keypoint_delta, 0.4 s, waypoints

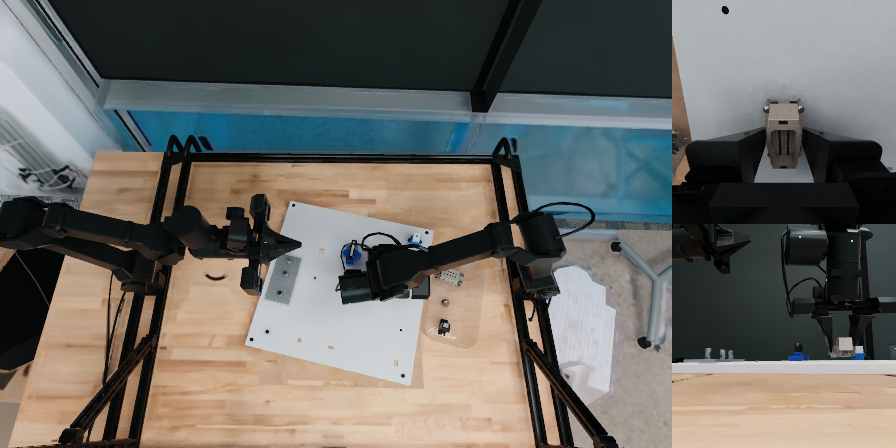R 108 964 288, 1 97 26, -100 0 2, 33. Camera 1022, 0 91 42, 100 0 0

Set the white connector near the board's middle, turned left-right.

R500507500465499500532499499
